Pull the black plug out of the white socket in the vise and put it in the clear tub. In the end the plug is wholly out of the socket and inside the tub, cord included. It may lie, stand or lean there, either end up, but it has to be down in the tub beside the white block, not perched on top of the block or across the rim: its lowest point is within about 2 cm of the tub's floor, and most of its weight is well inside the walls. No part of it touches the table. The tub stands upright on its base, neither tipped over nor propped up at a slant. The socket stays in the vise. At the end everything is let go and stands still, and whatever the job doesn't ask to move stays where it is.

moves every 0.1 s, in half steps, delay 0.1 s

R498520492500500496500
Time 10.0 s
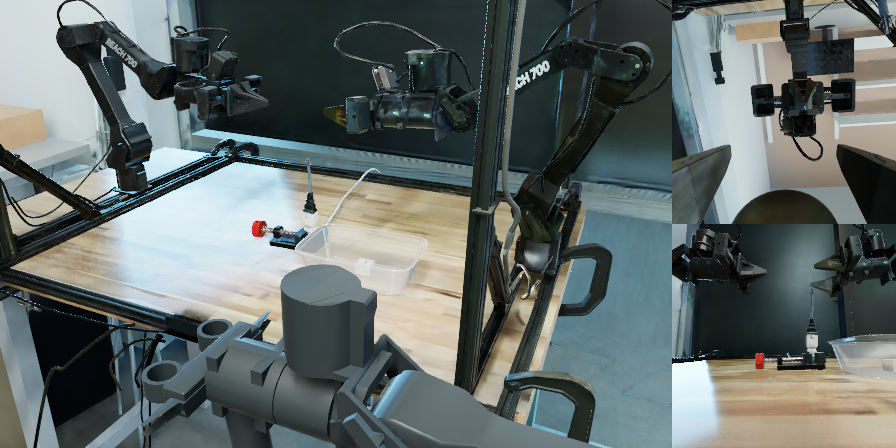C524 R498568526412508548452491413080

R496538482498498492500
R494558474498498487490
R493568472498496486490
R495572471497496484494
R494572469497496484492
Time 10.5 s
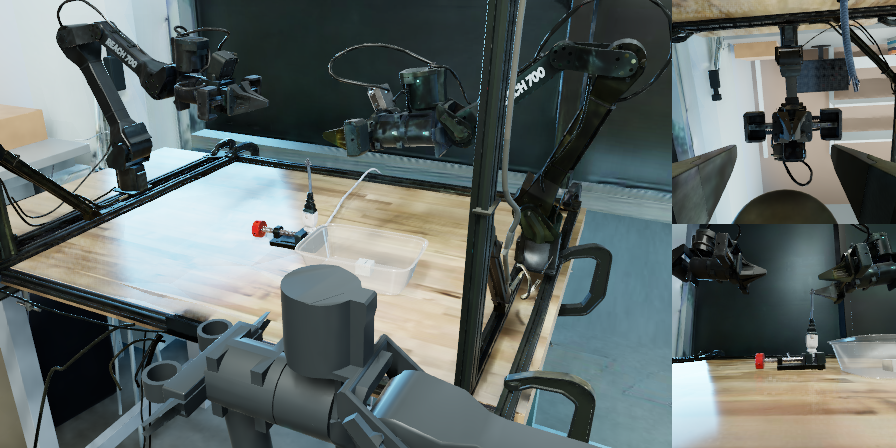C524 R497580521412516546453494412071

R493570470499498483493
R493570470499498483500
R496542482498498492500
R495540485498498496494
R490546485498500496494
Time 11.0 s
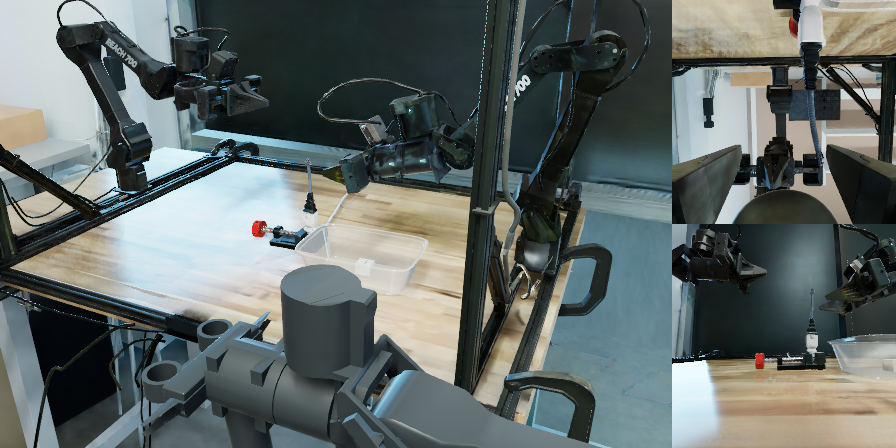C524 R496594515414526544454498411063

R489550481
R491540486
R493530490499500498500
R497518493
R497516493
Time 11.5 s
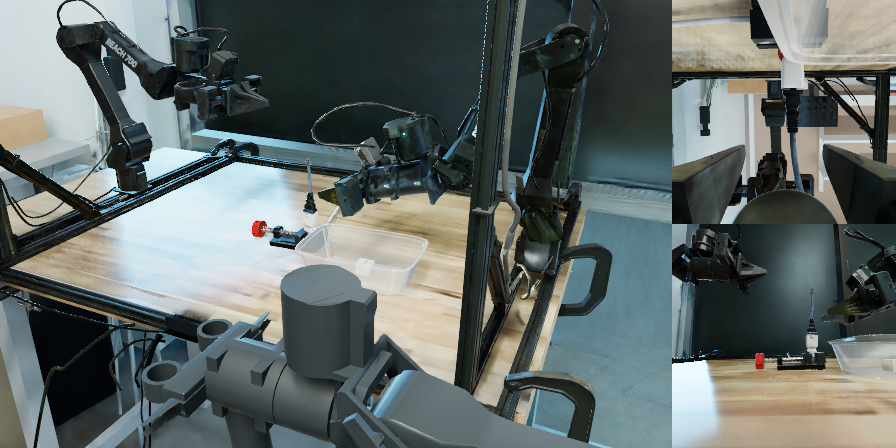C524 R494603511414528543455499411059

R497516495
R497516495
R496514495
R496514495
R496512495
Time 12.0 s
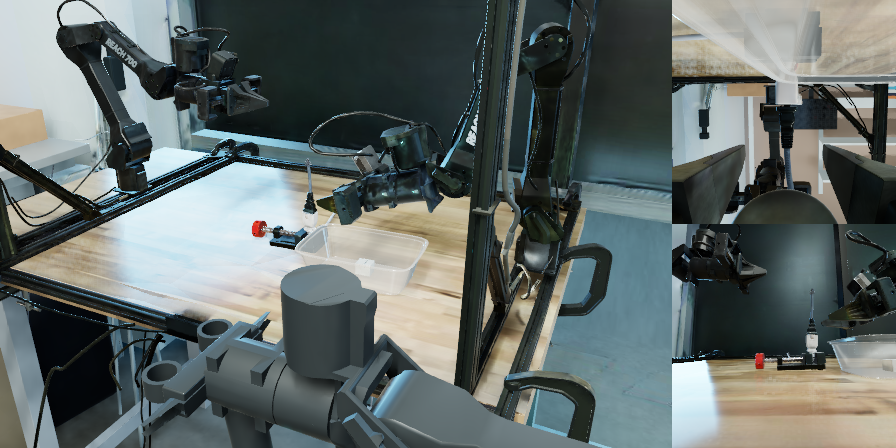C524 R493607510414528543454499411059

R497512495
R498508496
R499504498
hold
hold
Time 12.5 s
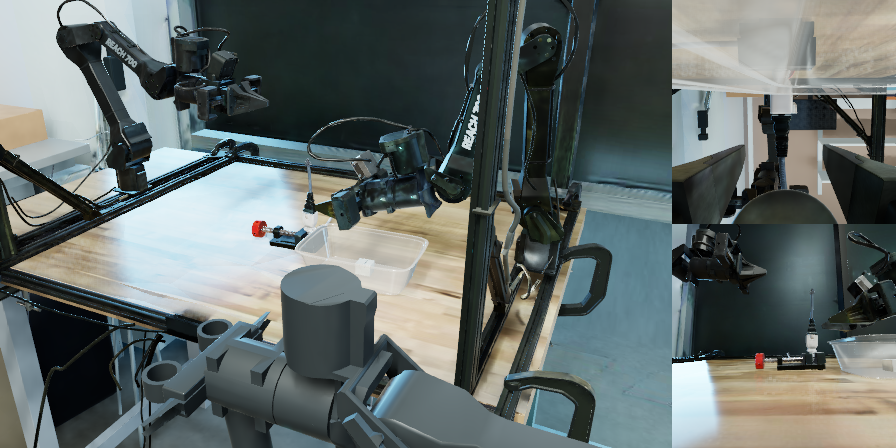C524 R493608509414528543455499411059

hold
R491504504500500500490
R478506510500498500490
R468506517500500500484
R463508520500500500489
R468508517502500499486
R478504515503500501492
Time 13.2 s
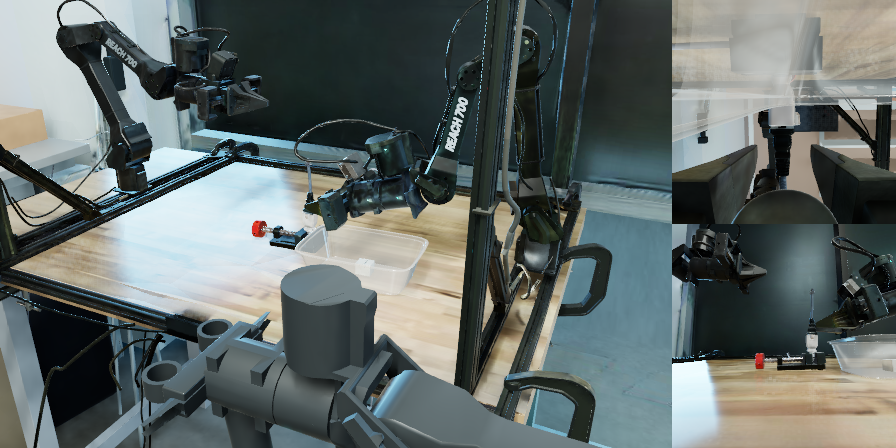C524 R487610513415528544454498411039

R486504507500498500491
R491502504500498500495
R495500503500500500469
R500500500500500500471
R500498500500500500484
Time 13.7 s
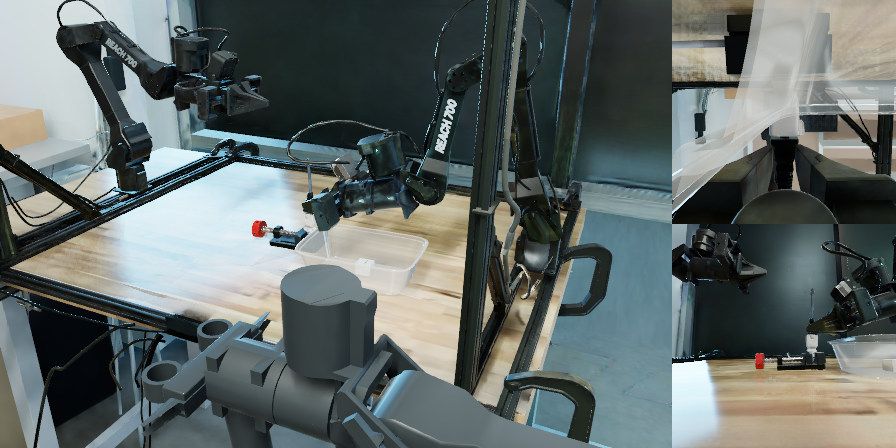C524 R484611514414528543455499411017

R500500500500500500488
R499500498500500500488
R502502499500500500488
R500494500
R500488500
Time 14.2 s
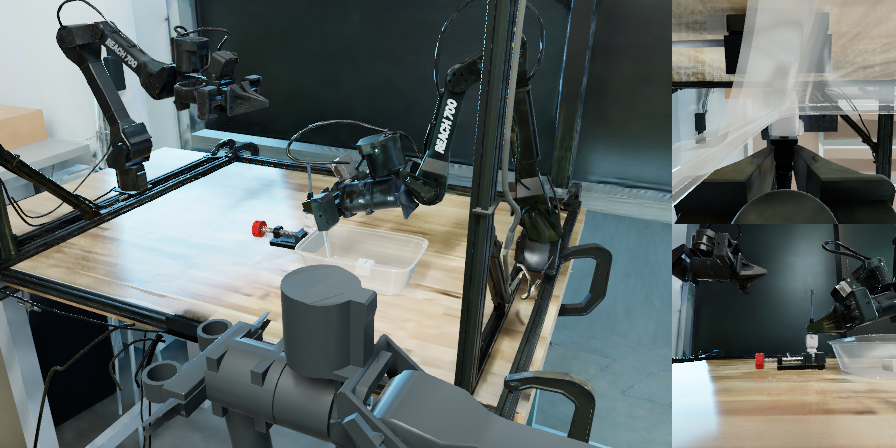C524 R484611514414528543455499411013

R501474497
R502460499
R500462500
R501466502
R502480499
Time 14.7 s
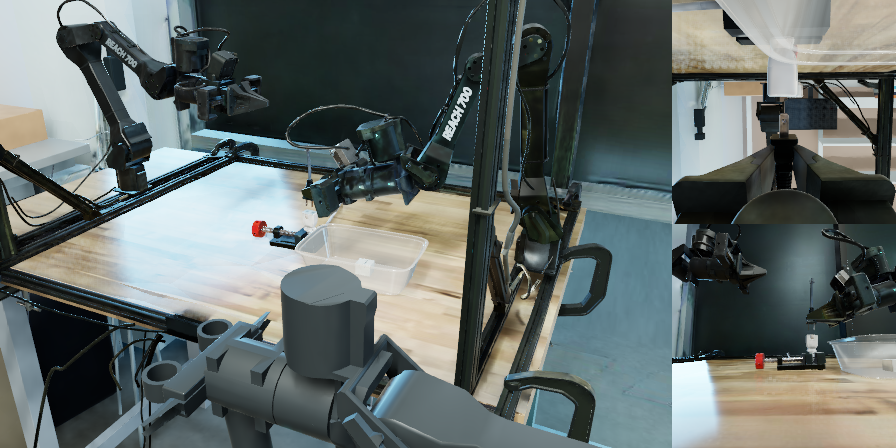C524 R484604514414528543455499411013

R499492498
hold
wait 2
R509500491497498495490
R516502483496498486490
R527504469491496476490
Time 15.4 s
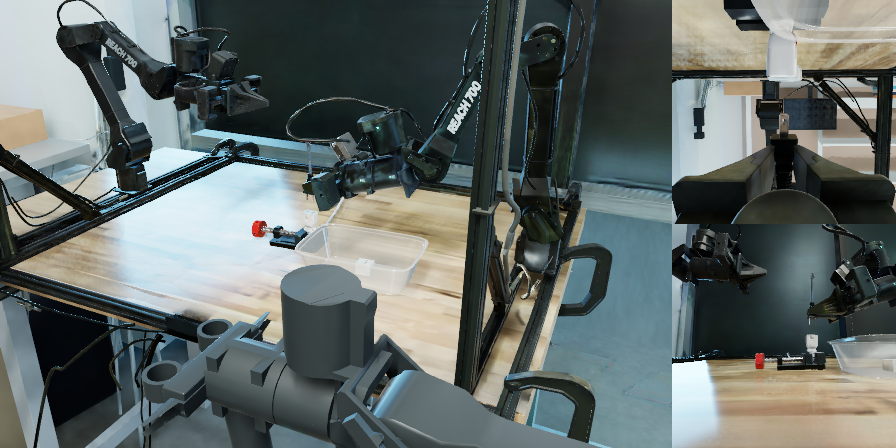C524 R484602514414529543455499411013

R534504460487494468490
R538504455485494465490
R540506454485494465490
R541506456485496465490
R543508455485496465490
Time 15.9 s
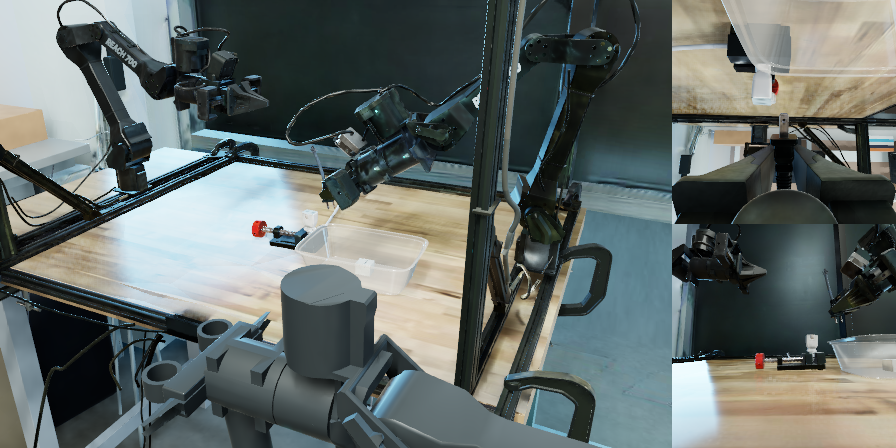C524 R493603503425557534460501408013

R543510455485494465490
R543512455485494465490
R542514453485494465490
R543514455485494465490
R543520455485494465490
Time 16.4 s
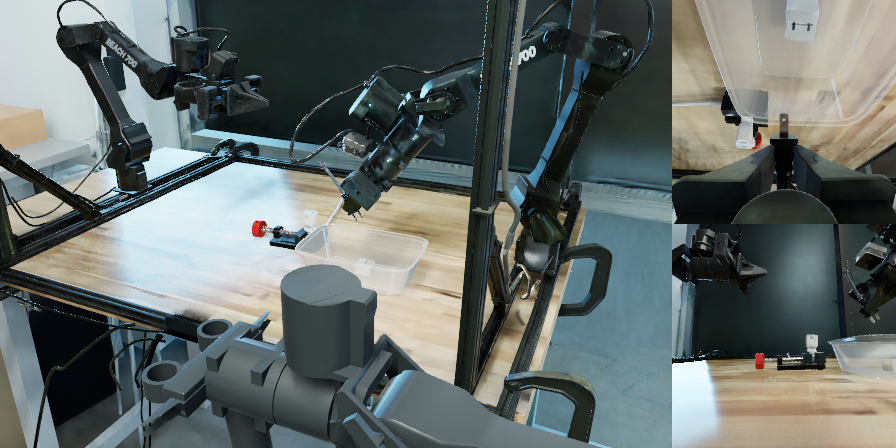C524 R504605492445581522464502407013

R539518457487494468490
R525512473492496479490
R519510480492498484490
R518510478492498484490
R520512477492498484490
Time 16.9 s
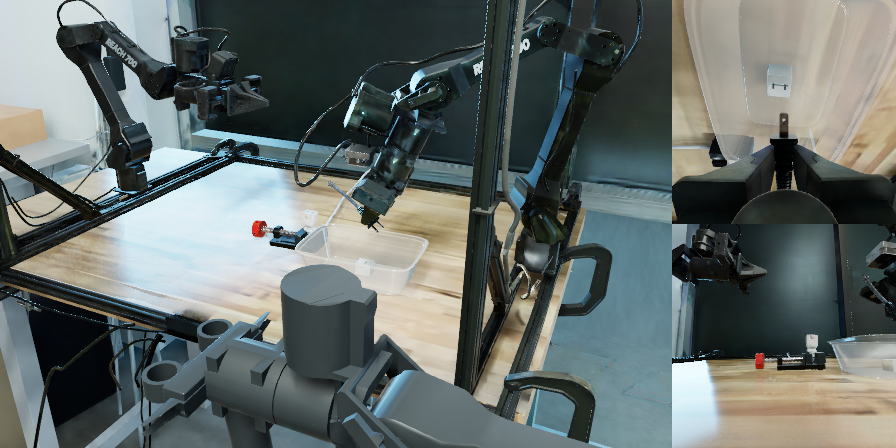C524 R512608484464592514468501405013

R516510482494498487490
R512508488496498491490
R507504492499498494490
R504502494498500496490
R506502493497500495490
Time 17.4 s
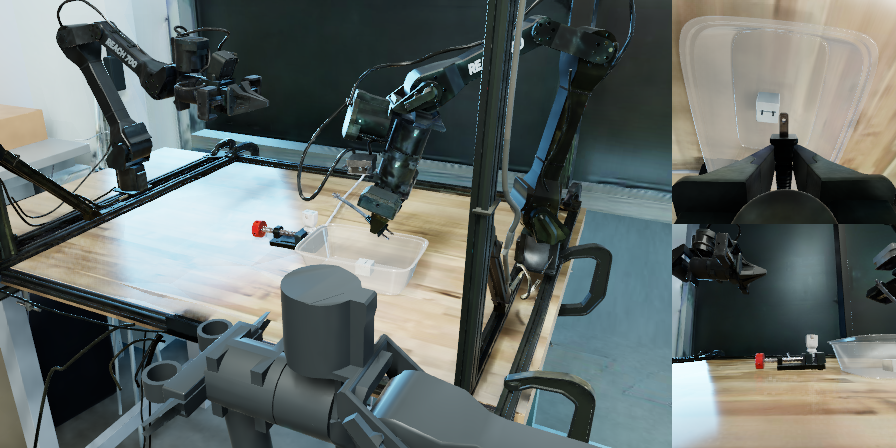C524 R515610480472595509469500405013

R509504491497500493490
R507504492497498493490
R507506492497498493490
R505502496
hold
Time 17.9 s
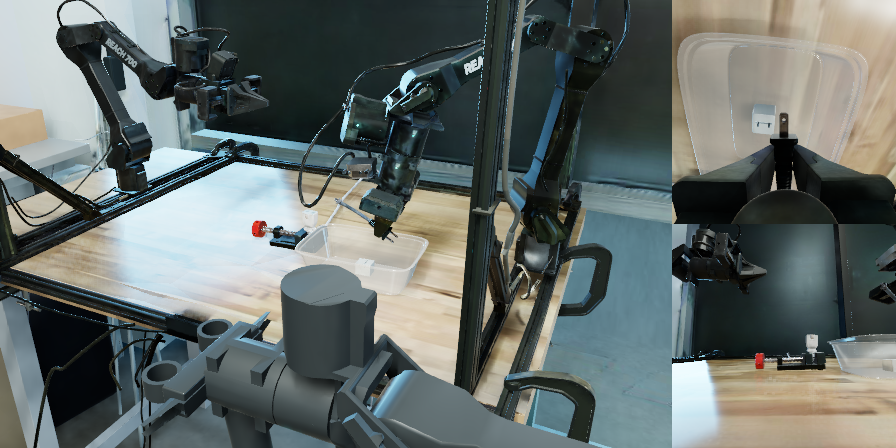C524 R517611478477597507470500405013

hold
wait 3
R500512500499500494490
R502522499496500486490
R502538499493500477490
R502548499490500469490
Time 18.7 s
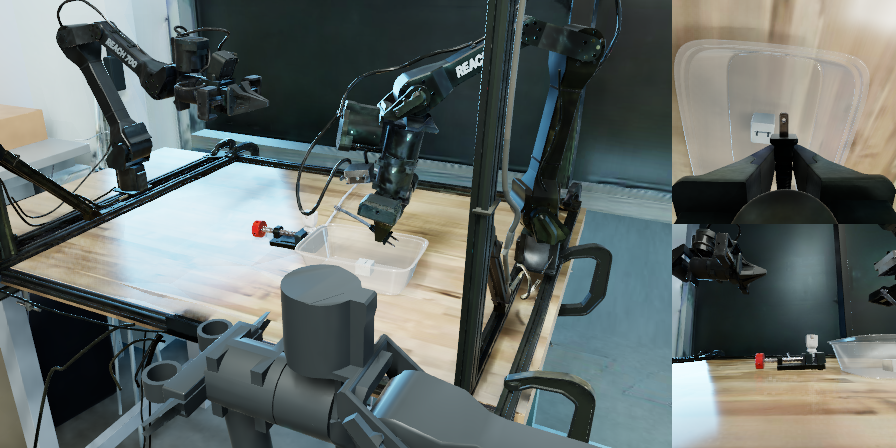C524 R517614478484599505470500405013

R501552497491500467490
R502546499493500470490
R502530499493498481490
R500524500495500485490
R499524498496500486490
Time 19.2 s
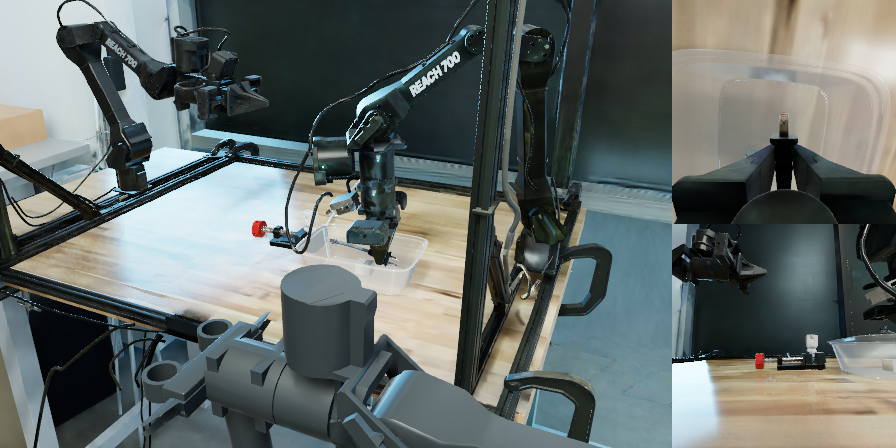C524 R518624478506600499470501405013

R501522497497500488490
R499518498498500490490
R500514500497500493490
R500508500
R500508500
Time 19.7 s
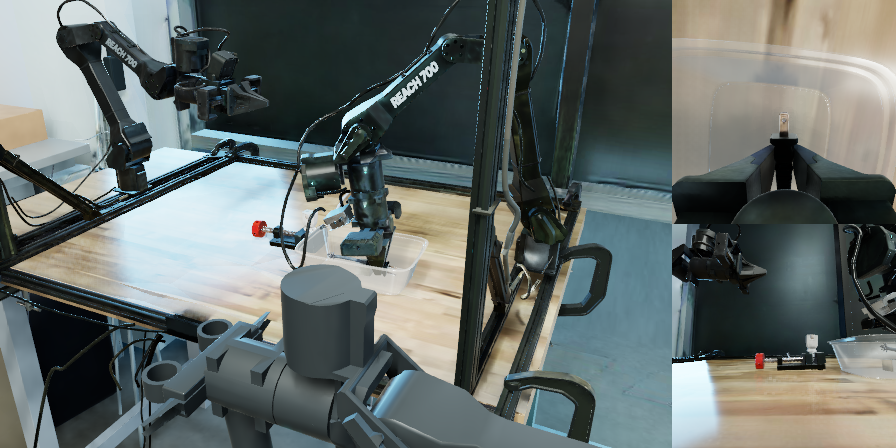C524 R517629478515599495469500405013

R500510500501500497490
R502514499
R500514500
R500508500
hold
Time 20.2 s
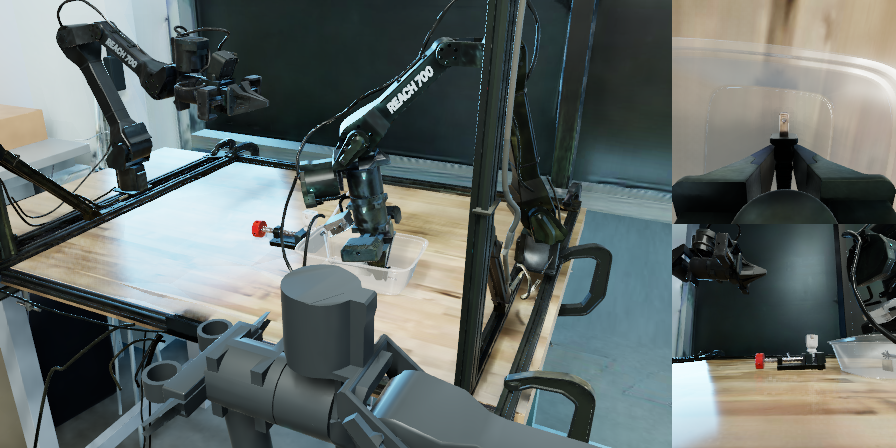C524 R518631478517598495470500405013

hold
hold
R501500502499500498514
R503500501499500498514
R500500500498500501513
hold
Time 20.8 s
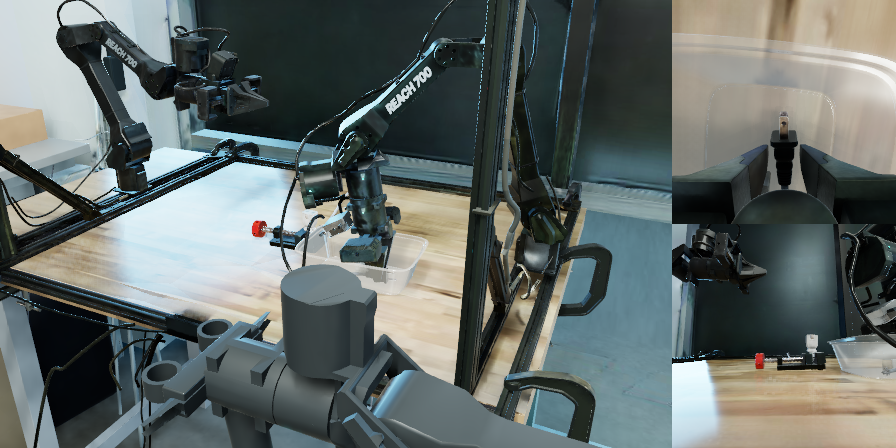C524 R517632478517598495469500405025

hold
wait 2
R500486500501500502500
R500470500502500504500
R498442501504500509500
R503420501503500512500
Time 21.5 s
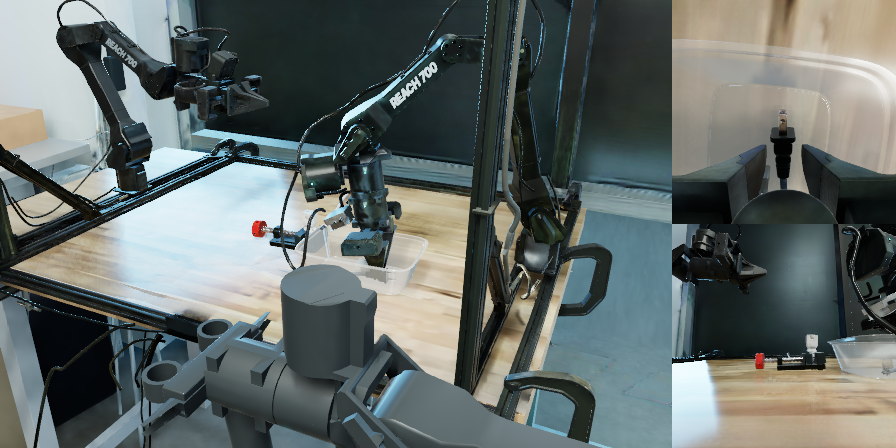C524 R517627478514599495470500405027

R501408502507500519515
R500406500507500523515
R500426500507500519517
R500448500505500515510
R500476500502500508506
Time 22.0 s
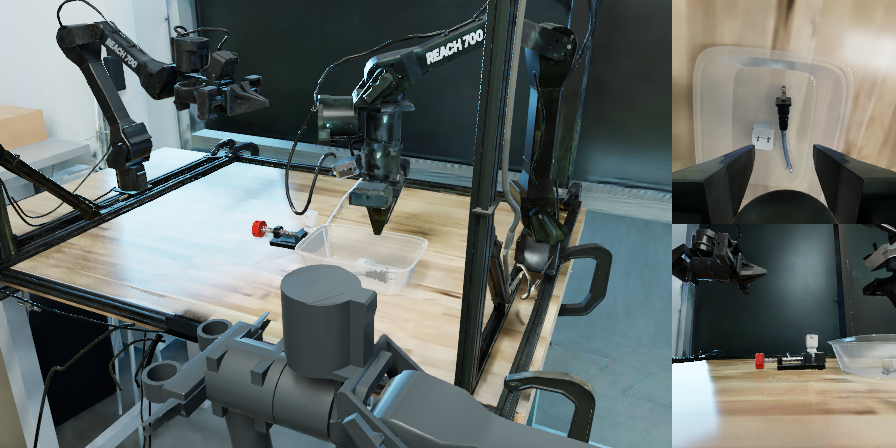C524 R517607478500600500470500405046

R498492501
hold
hold
hold
hold
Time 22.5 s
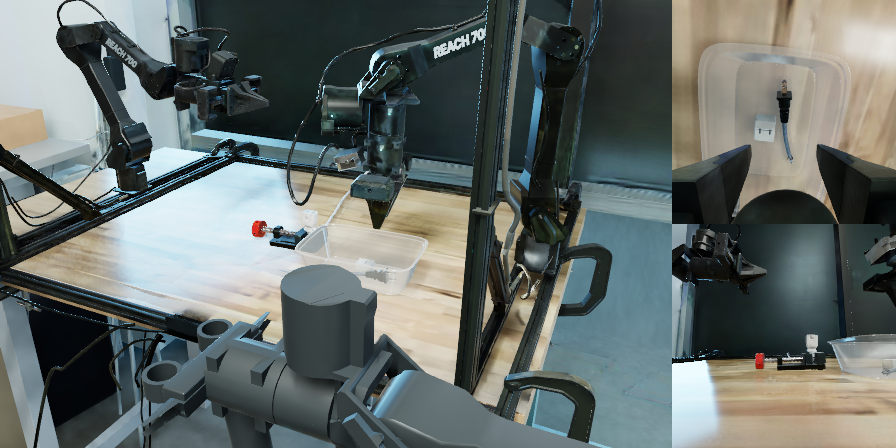C524 R517605478497600501470500405050

hold
hold
hold
hold
hold
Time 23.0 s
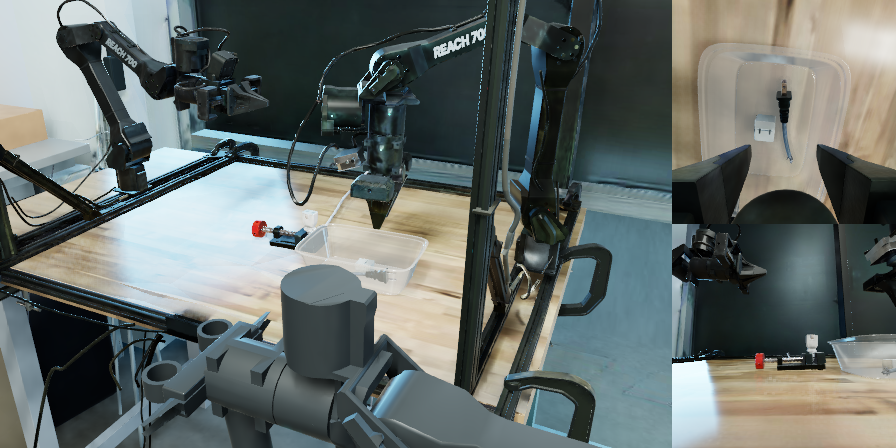C524 R517605478497600501470500405050

hold
hold
hold
hold
hold
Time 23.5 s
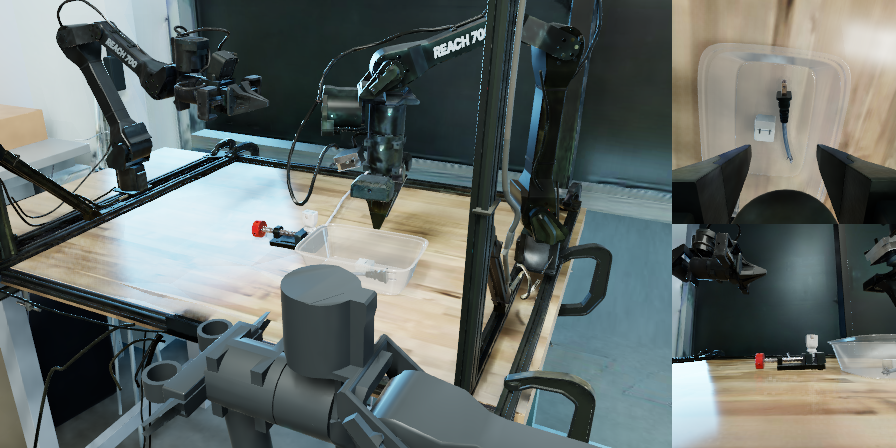C524 R517605478497600501470500405050

done
